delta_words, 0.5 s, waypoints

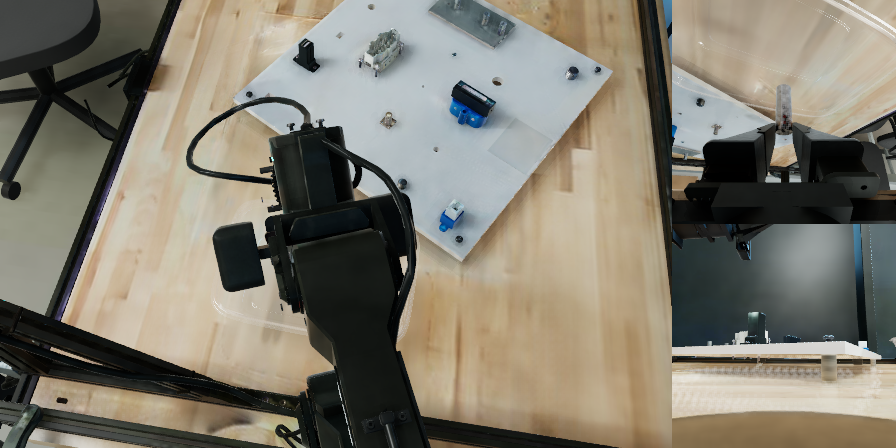R -26 587 308, -13 81 58, -97 0 -22, 16. Camera 709, 0 88 48, 100 -1 0

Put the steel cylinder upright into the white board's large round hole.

R right 8 up 8 away 8 tipaway 1 cw 2 close 16
